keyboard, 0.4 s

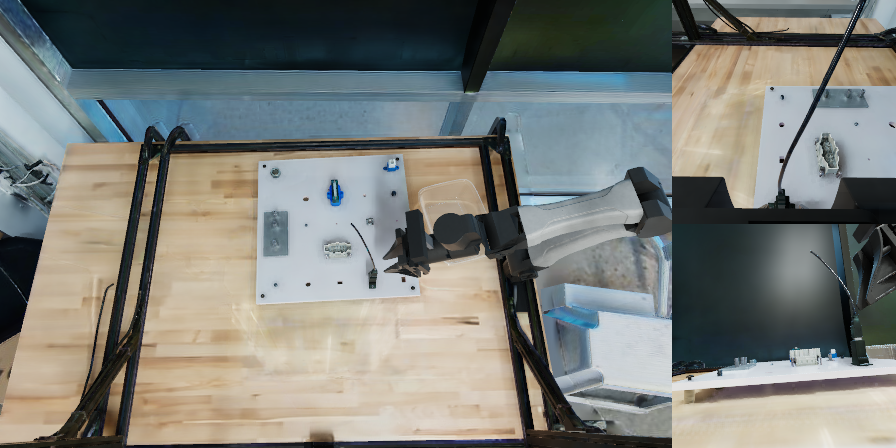R 103 931 300, -88 48 -3, -4 0 100, 26. Camera 1069, -1 92 39, 100 1 0

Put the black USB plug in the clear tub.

> a1 f7 s1 x1
